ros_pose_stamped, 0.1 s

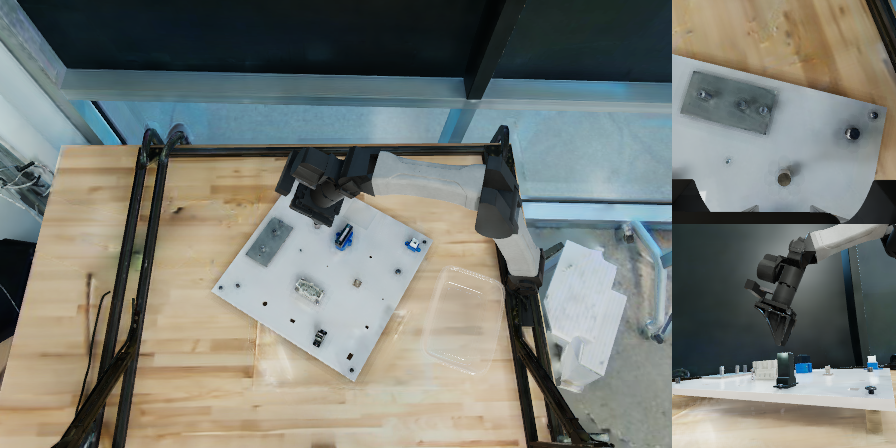R 464 -142 113, 42 -14 -90, -31 -95 1, 44. Camera 453 292 1071, -2 -39 -92, -100 1 1
pose: {position: {x: 0.4638, y: -0.1416, z: 0.1127}, orientation: {x: 0.962, y: -0.150, z: 0.225, w: 0.039}}
gripper: {position: 0.0439}

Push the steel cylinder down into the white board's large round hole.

pose: {position: {x: 0.4647, y: -0.1418, z: 0.1100}, orientation: {x: 0.962, y: -0.149, z: 0.223, w: 0.038}}
gripper: {position: 0.0442}
